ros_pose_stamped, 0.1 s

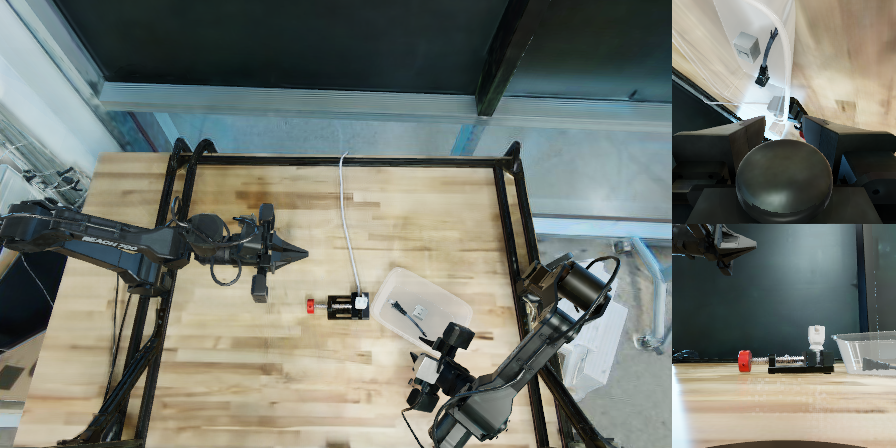R 295 155 96, 43 -61 -66, 45 78 -43, 35. Camera 472 295 1025, 1 -42 -91, -100 -2 0
pose: {position: {x: 0.2953, y: 0.1549, z: 0.0956}, orientation: {x: 0.155, y: 0.899, z: -0.291, w: 0.289}}
gripper: {position: 0.0345}

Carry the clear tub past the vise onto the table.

pose: {position: {x: 0.2902, y: 0.1461, z: 0.0750}, orientation: {x: 0.154, y: 0.899, z: -0.293, w: 0.288}}
gripper: {position: 0.0357}
